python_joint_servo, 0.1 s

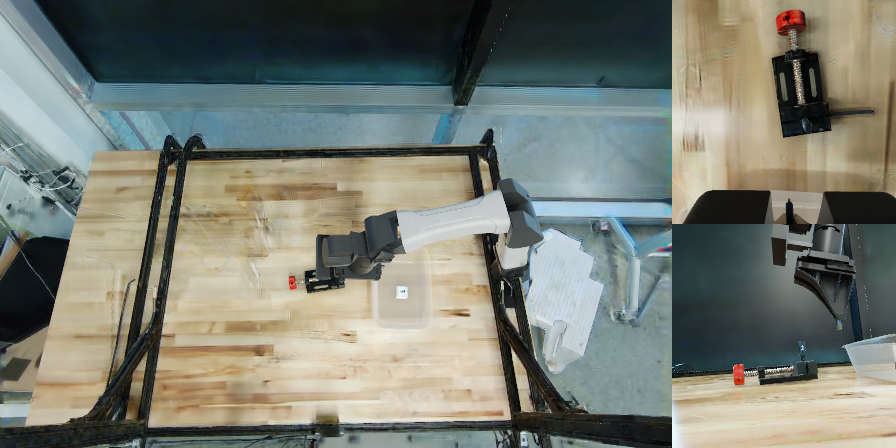R joints 6 108 93 -63 2 6, 363 35 114, 22 -2 -98, -1 -100 2, 5. Camera 437 315 1067, 0 -39 -92, -100 1 0
arm.servo_j([0.104, 1.890, 1.629, -1.092, 0.043, 0.104])
arm.gripper.move(0.005)

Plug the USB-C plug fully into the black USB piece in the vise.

arm.servo_j([0.073, 1.994, 1.799, -1.136, 0.015, 0.053])
arm.gripper.move(0.000)
